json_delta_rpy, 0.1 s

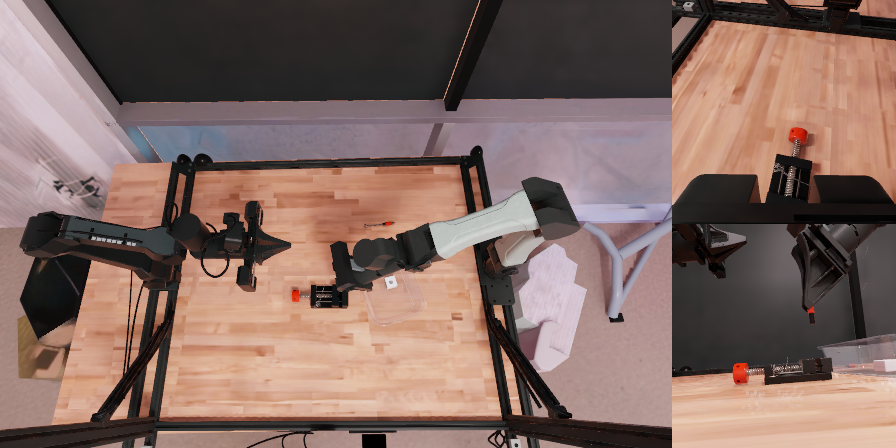R 424 72 125, 75 14 -65, 17 -98 -1, 7. Camera 447 323 1062, -1 -41 -91, -100 1 1

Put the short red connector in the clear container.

{"arm": {"position": {"x": -16.6, "y": -12.2, "z": -0.4}, "rotation": {"roll": -0.9, "pitch": 5.4, "yaw": -0.7}, "grip": 0.00}}
